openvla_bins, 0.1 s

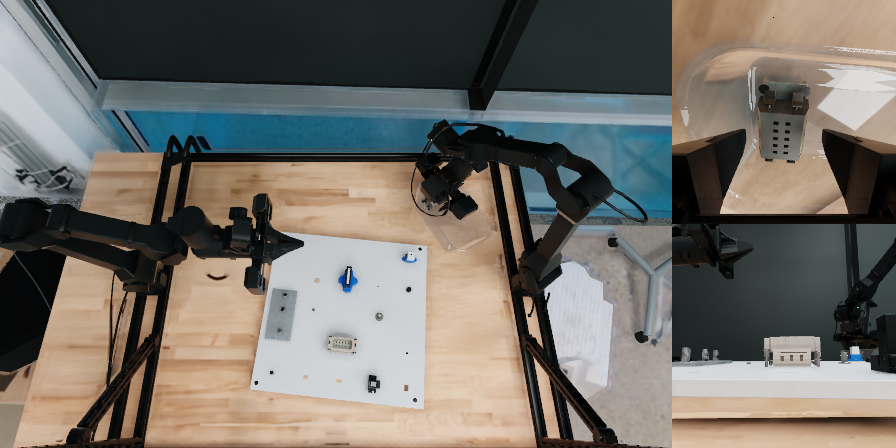R 262 -65 1128, -21 47 86, 53 79 -31, 57. Camera 1033, 0 -42 -91

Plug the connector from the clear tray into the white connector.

129 127 129 128 128 127 183
